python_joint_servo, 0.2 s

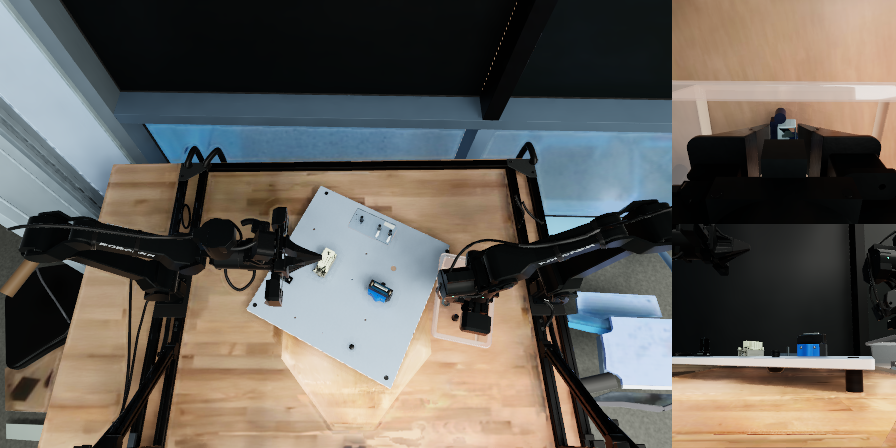R joints 8 77 38 -51 0 19, 185 26 34, 0 -1 -100, 19 98 -1, 22. Camera 480 311 1054, 2 -43 -90, -100 -1 -2
arm.servo_j([0.144, 1.346, 0.657, -0.884, 0.007, 0.337])
arm.gripper.move(0.022)

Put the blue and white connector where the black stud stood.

arm.servo_j([0.145, 1.294, 0.756, -1.036, 0.007, 0.338])
arm.gripper.move(0.009)
